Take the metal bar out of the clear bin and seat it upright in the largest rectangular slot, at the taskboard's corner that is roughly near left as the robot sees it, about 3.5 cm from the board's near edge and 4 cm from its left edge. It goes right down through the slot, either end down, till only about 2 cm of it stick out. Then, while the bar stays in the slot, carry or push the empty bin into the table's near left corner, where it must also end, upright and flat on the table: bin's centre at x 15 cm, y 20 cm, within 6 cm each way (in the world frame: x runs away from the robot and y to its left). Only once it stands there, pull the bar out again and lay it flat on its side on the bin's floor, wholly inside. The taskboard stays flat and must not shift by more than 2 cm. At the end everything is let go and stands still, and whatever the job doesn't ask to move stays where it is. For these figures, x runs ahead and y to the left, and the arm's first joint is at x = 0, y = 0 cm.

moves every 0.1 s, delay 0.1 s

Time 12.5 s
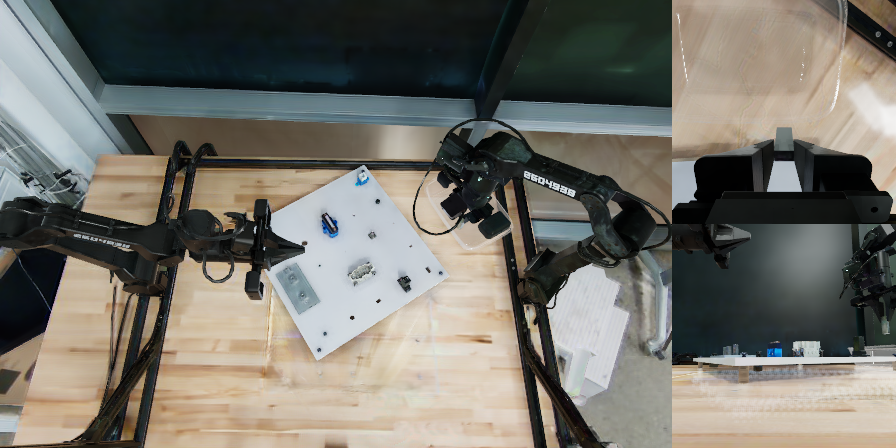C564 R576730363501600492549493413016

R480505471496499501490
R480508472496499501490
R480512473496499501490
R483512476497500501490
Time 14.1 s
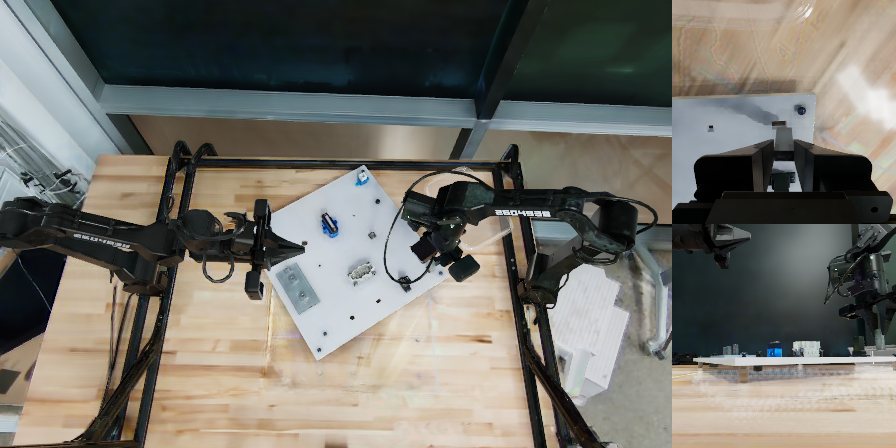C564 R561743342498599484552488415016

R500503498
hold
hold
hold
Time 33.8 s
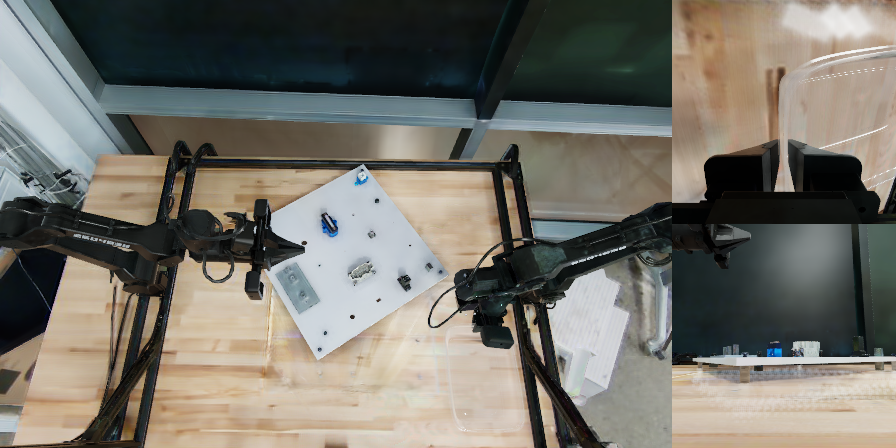C564 R582750304485591462497461408006

R500503498
hold
hold
hold
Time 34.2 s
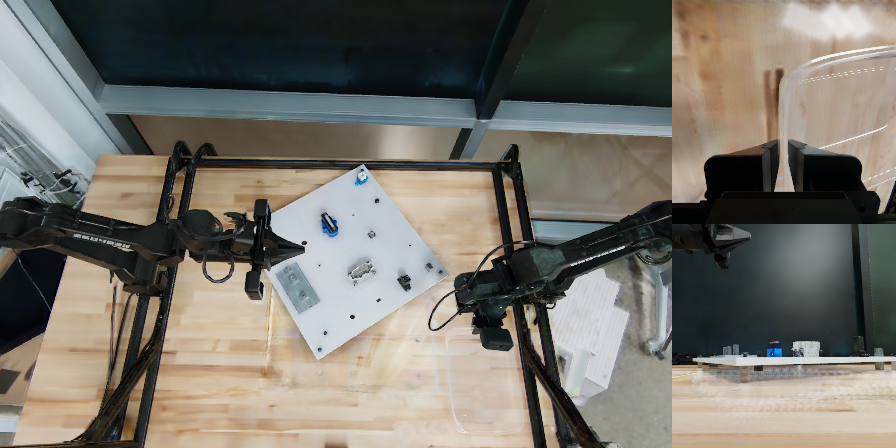C564 R582751303485591462497461408006

hold
R500499501499500500539
R500499500499500500539
R501489502501499503530
R502480504502497506510
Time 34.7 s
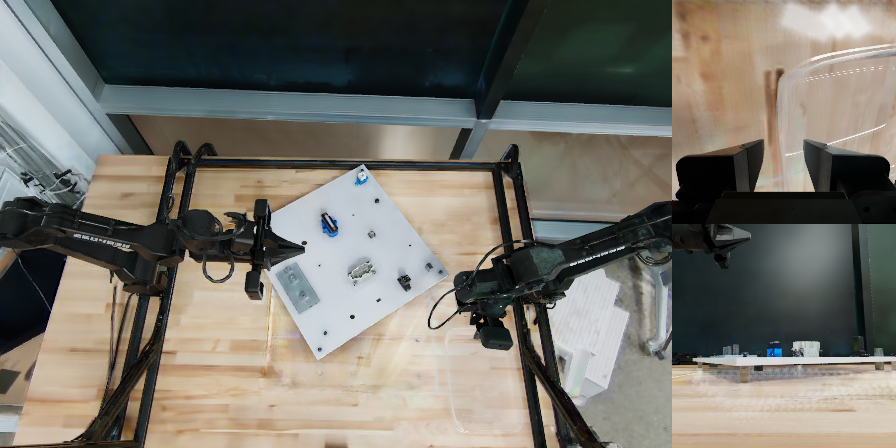C564 R582750303484591462497461408038

R499472510503494510500
R498469516504493512500
R490478524504492514500
R485491531504491515500
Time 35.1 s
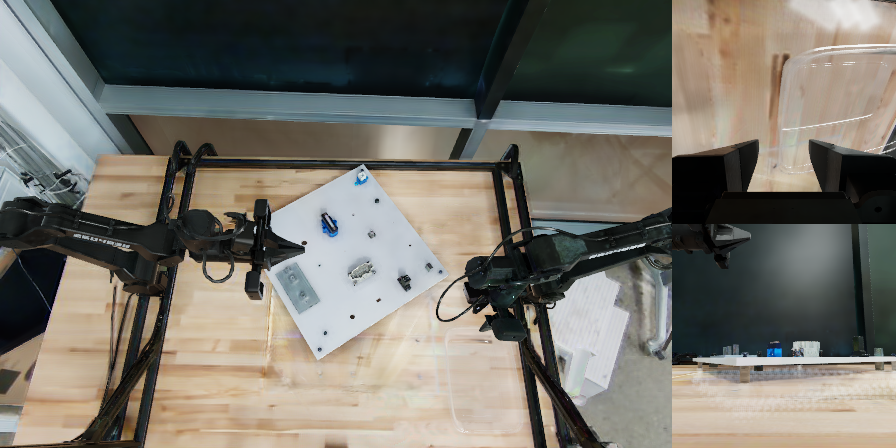C564 R582740308475590464509465407043

R489498523503493510500
R489499522503493510500
R485498527504493512500
R488498523503494511500
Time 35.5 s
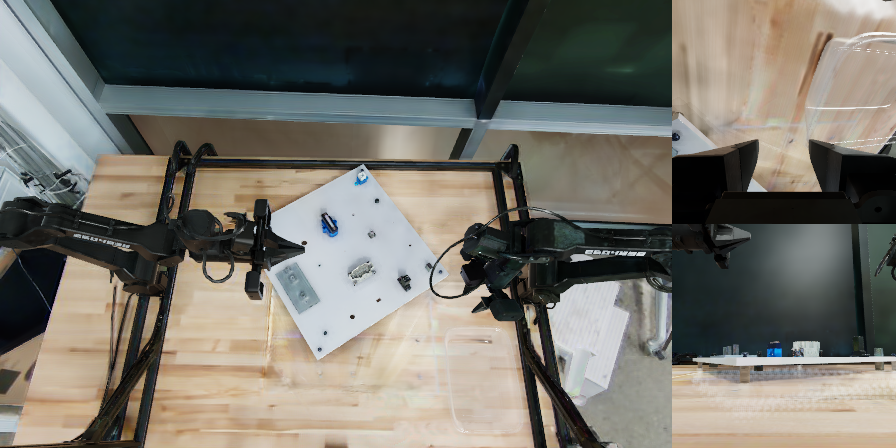C564 R576739320463586465526473407043

R487498523503493511500
R485499528504493513500
R488498523504494511500
R488499523503493511500
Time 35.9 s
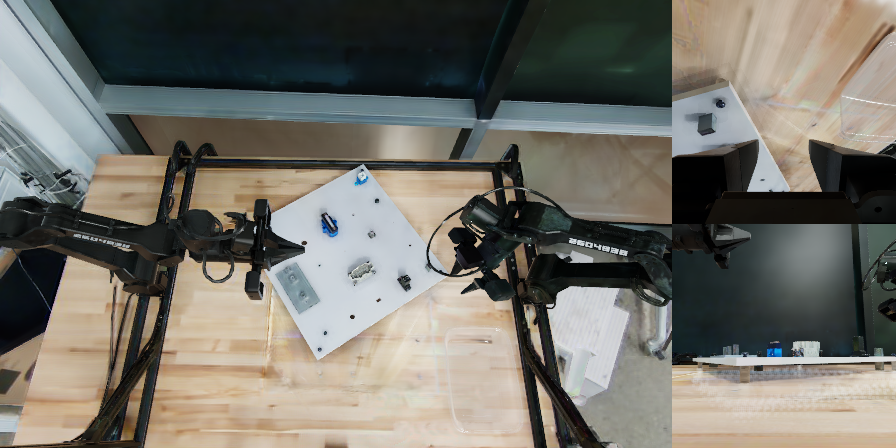C564 R571738329454581465538483409043

R484498528503493512500
R487498524503494511500
R486505521504494510500
R484511522503494510500
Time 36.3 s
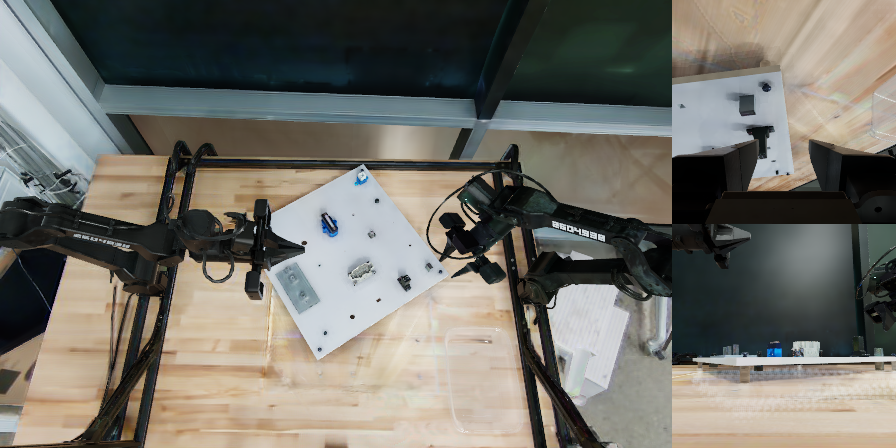C564 R566738337447576463546489412043

R485511520503494510500
R490513509501497506500
R494516501
R496516498
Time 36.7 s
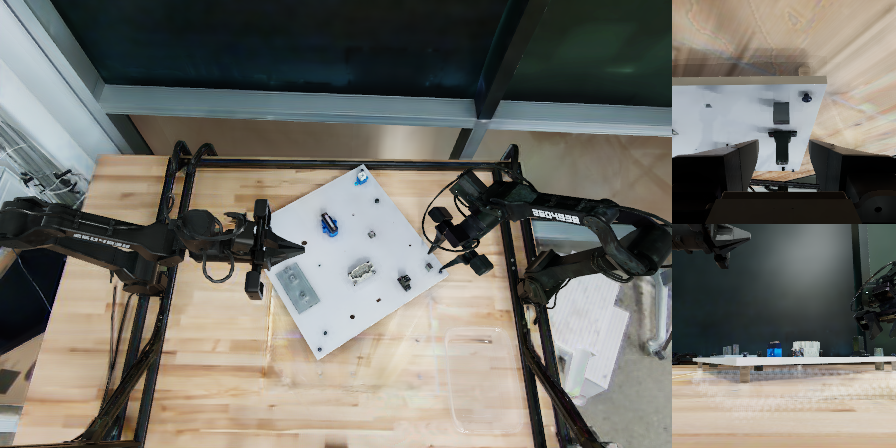C564 R561745342442572462552497415043

R496512498
R497510499
R498508500
R498506500
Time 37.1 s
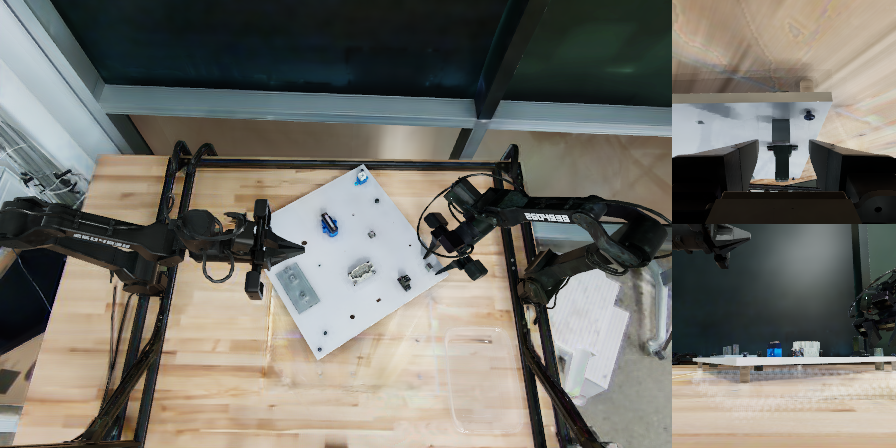C564 R560749342442572462552497415043

R499506500
R499506500
R499505500
R498505500
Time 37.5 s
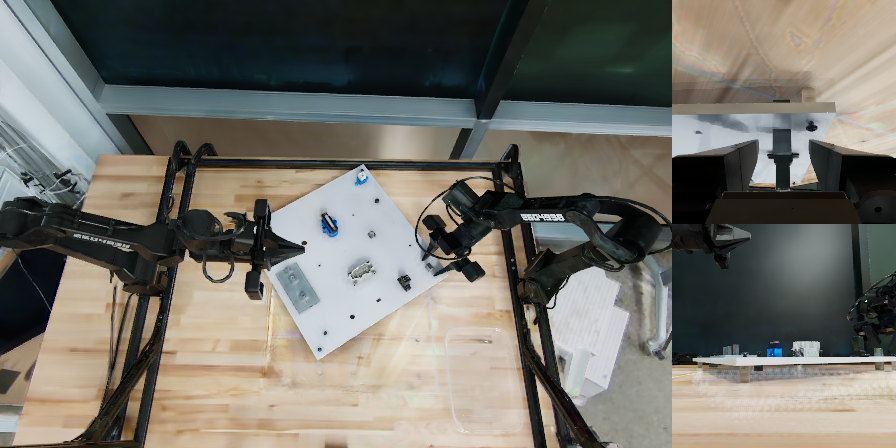C564 R559751341442572462552497415043

R499503500
hold
hold
hold
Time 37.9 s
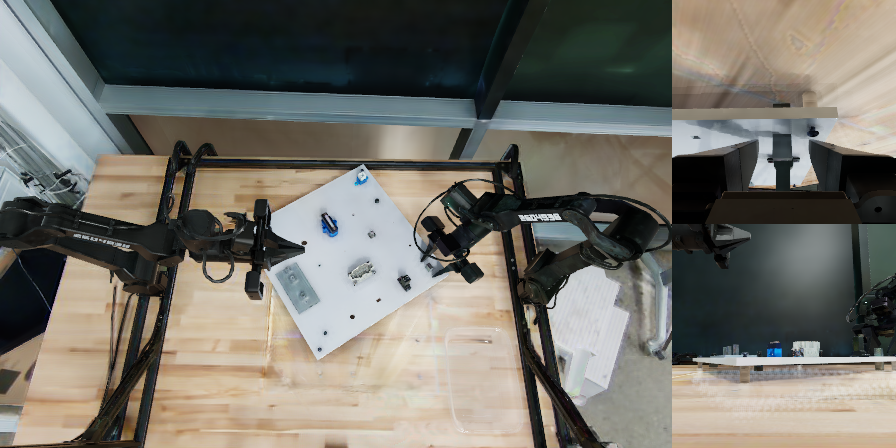C564 R559752341442572462552497415043

hold
R500499501501500501460
R500499501501500501460
R500500500500499500470
R500500500500499500485
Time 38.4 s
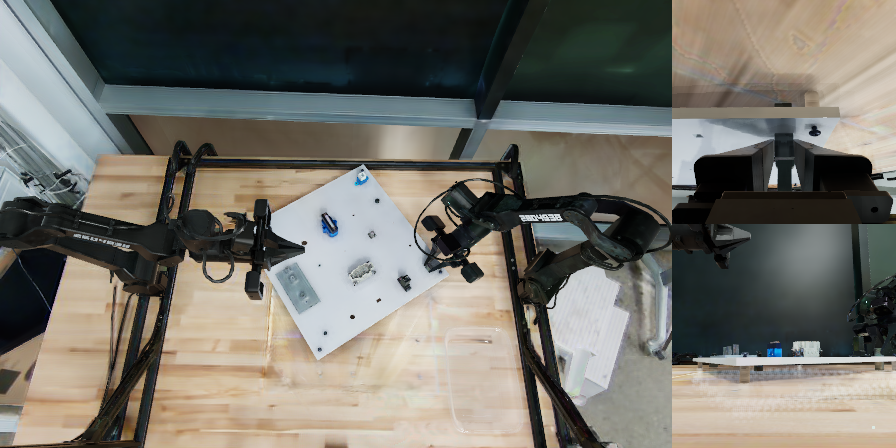C564 R559752342441572462552498415016

R500500500500500500485
R500500500500500500485
hold
hold
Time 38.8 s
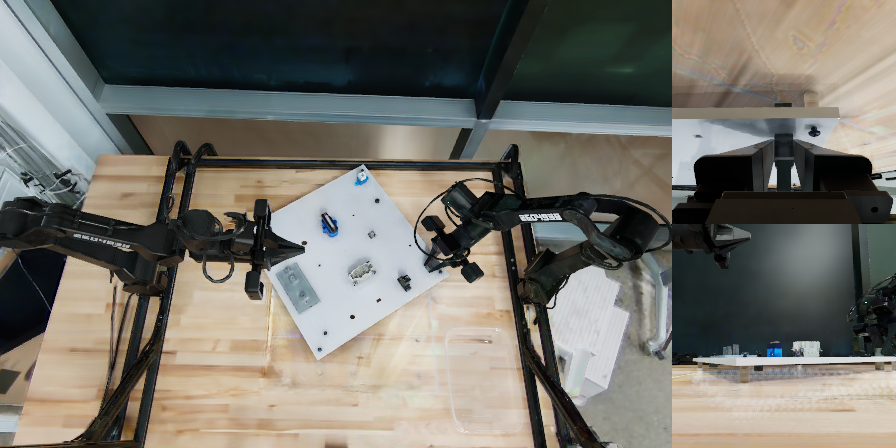C564 R559752341441572462552498415016

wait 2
R500490500
R500480500
R500466499
R501458498
R506466485503501494490
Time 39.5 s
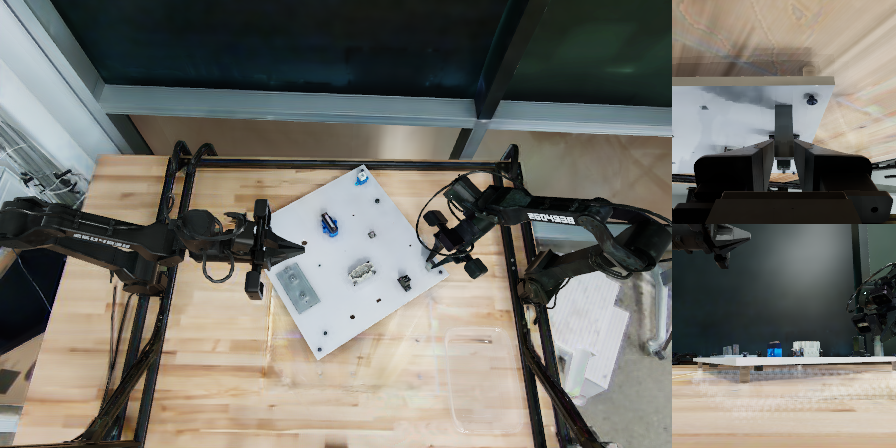C564 R559743341442572462553498415016

R509479474506501489490
R509489474506501490490
R509492474507501490490
R511495470508501488490
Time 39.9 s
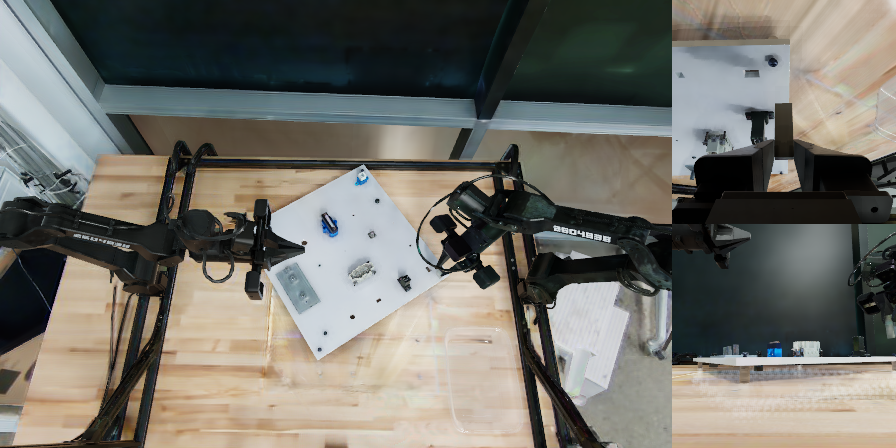C564 R562734332451581468552497415016

R509496474506501489490
R510497474506501490490
R511498469507501489490
R509498473507501490490
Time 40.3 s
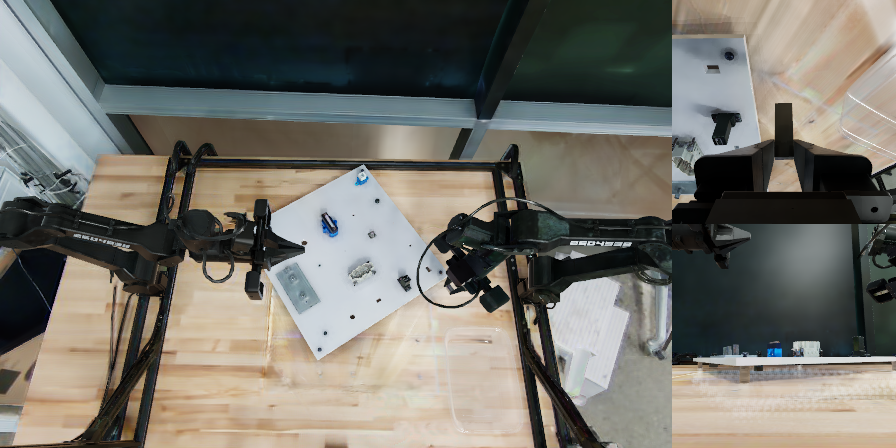C564 R566733321464590476552498414016

R509500474506502489490
R511502469507501488490
R511502470507501489490
R510504471507501490490
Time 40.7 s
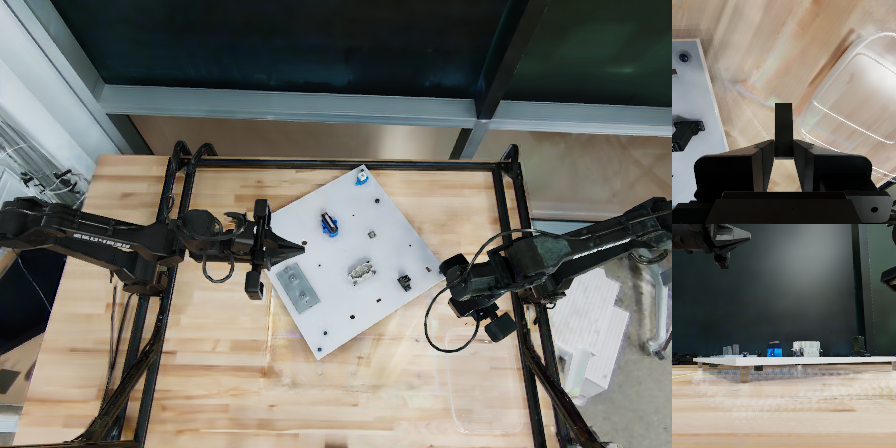C564 R570733309479597487550499413016

R510507469506501489490
R511508467506501489490
R511509469506501490490
R511511468507501490490
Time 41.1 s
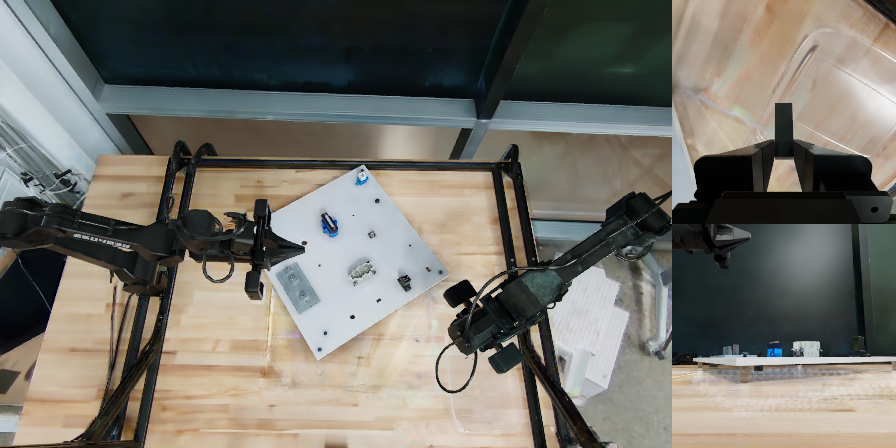C564 R574736296493600496549500413016

R512512467507501489490
R507507479504501493490
R506510481503501494490
R508516476504500492490
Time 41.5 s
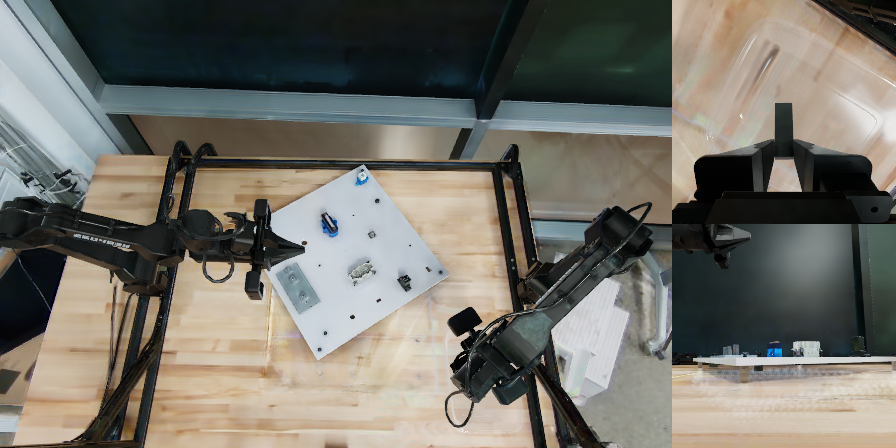C564 R578741286505600504548501412016

R510519470506500491490
R506511482503501494490
R502515493
R499521498
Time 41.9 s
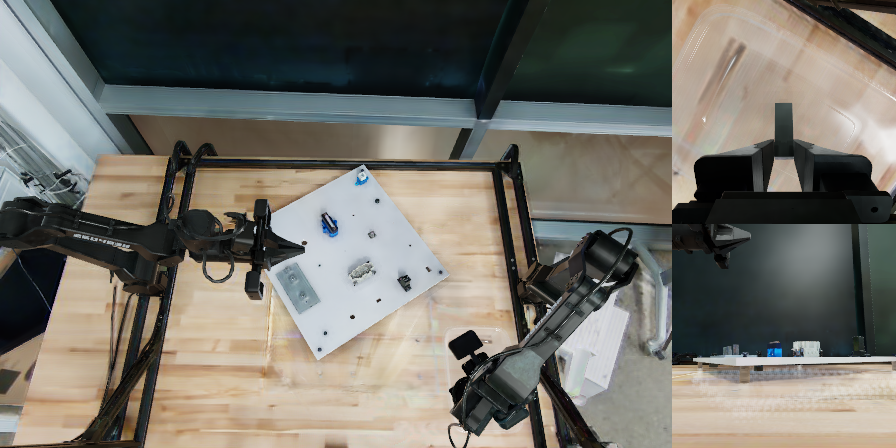C564 R581747278514599509548502412016

R500523498501500499490
R500518498
R501512499
R499510499
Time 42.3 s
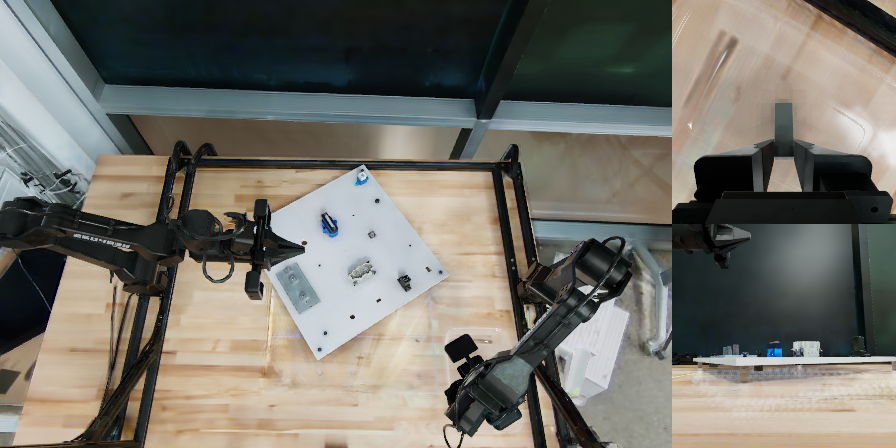C564 R581755277515598510548502412016

R497508498
R498507499
R498508499
R498507499
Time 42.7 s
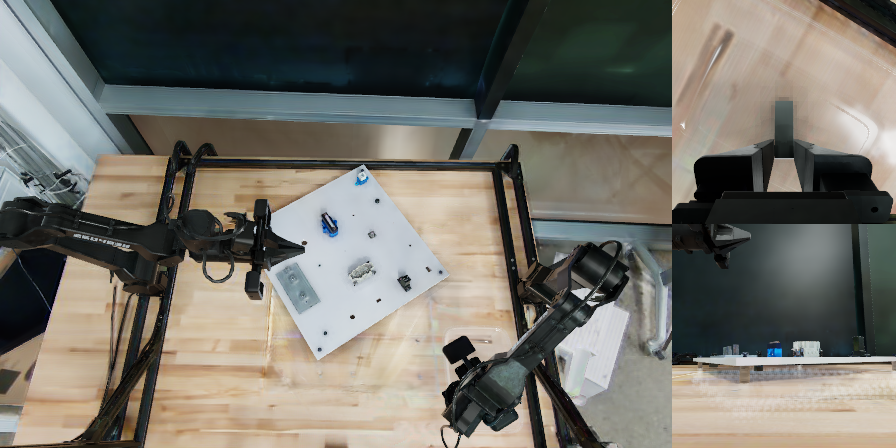C564 R580758276514599509547502412016

R498507499
R499507500
R499505500
R500503501
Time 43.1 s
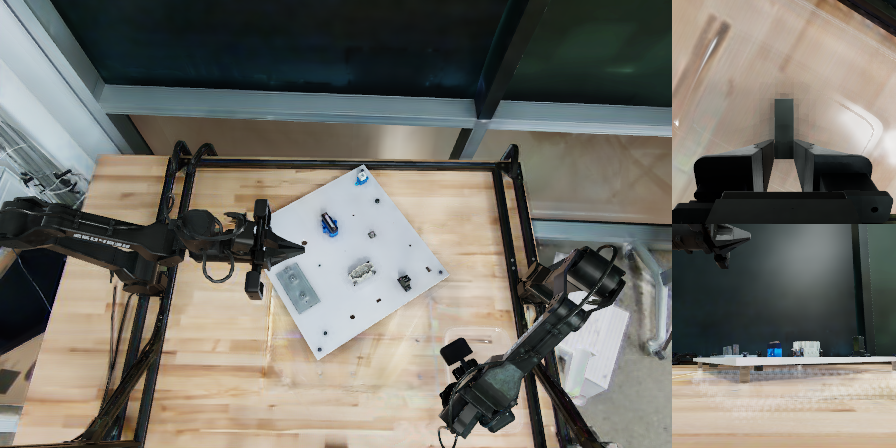C564 R579759276514598510547502412016

hold
hold
hold
R500501501500500500521
R500500501500500500521
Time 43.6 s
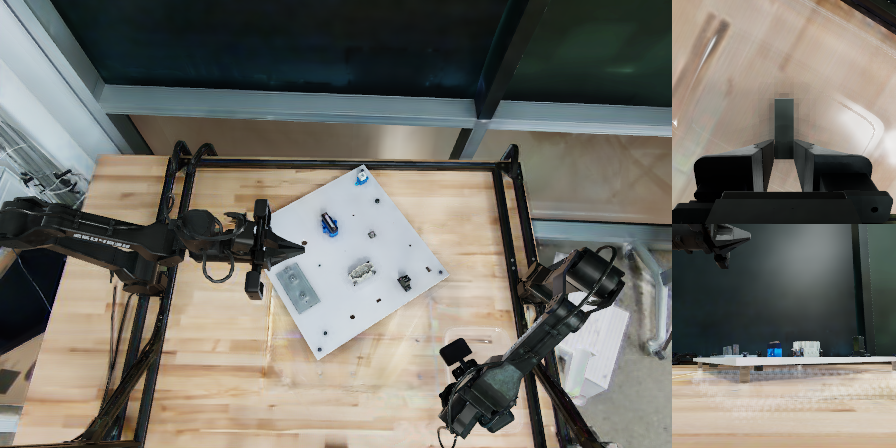C564 R579760276515598510547502412017

R501489500500500500517
R500478500
R500465500497500505500
R500457500496500508500
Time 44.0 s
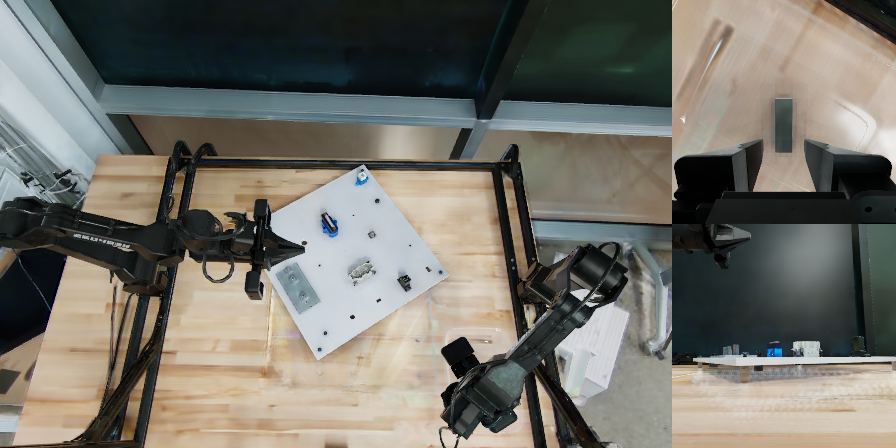C564 R579753276513599508548501412035

R500451500494500510500
R499450500494500511500
R500470500496500507500
R499489499498500503500
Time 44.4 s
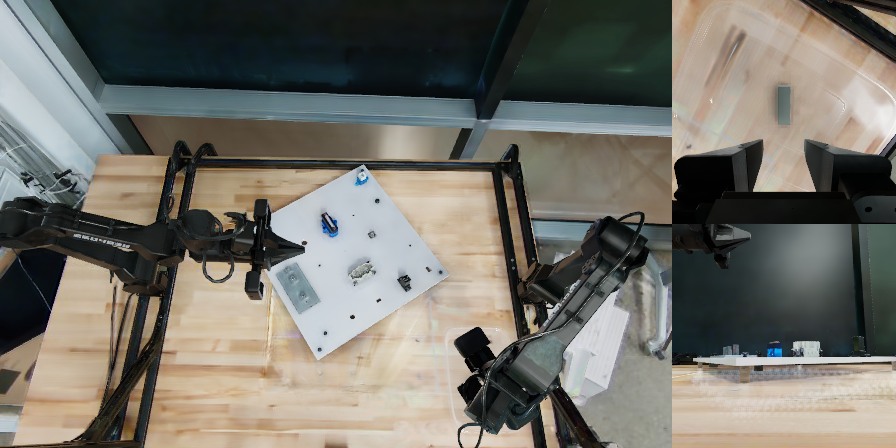C564 R579736275501600502548501412035

hold
hold
hold
hold
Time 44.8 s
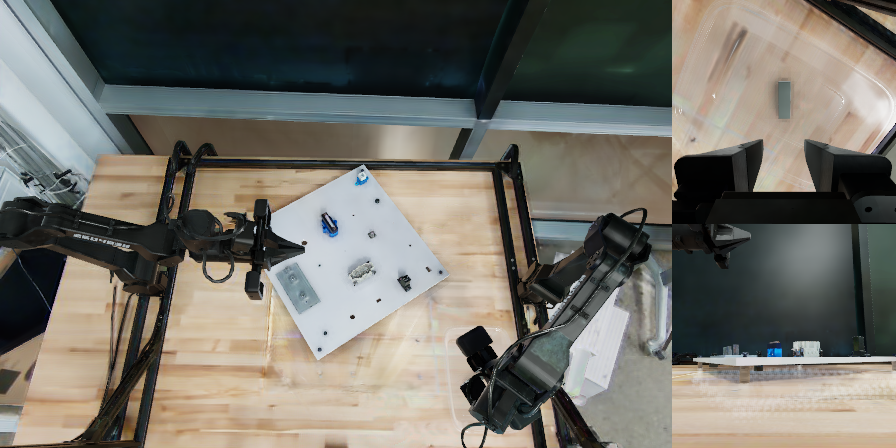C564 R579735275500600501547501412035

hold
hold
hold
hold
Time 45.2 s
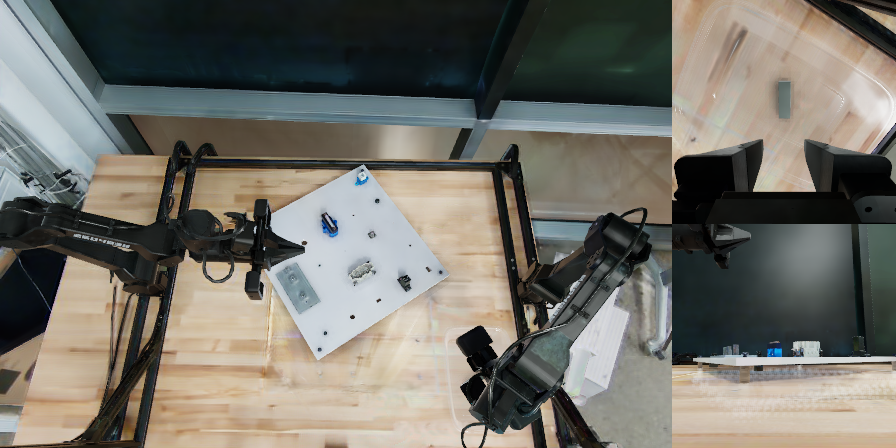C564 R579735275500600501547501412035

hold
hold
hold
hold
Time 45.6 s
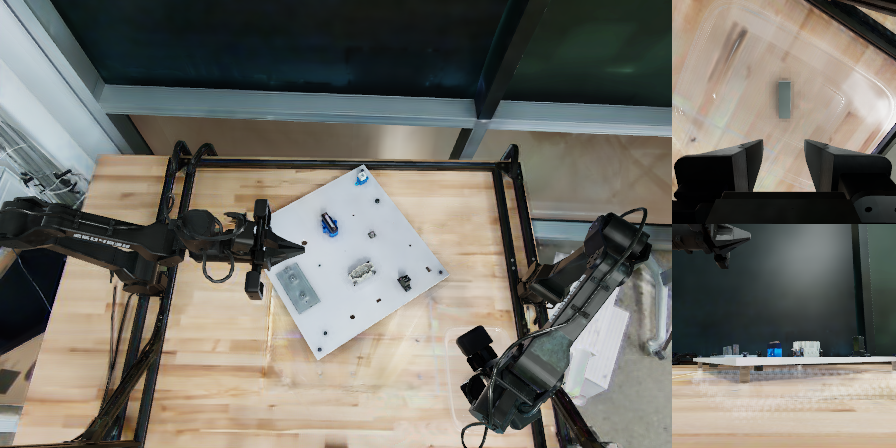C564 R579735275500600501547501412035

done
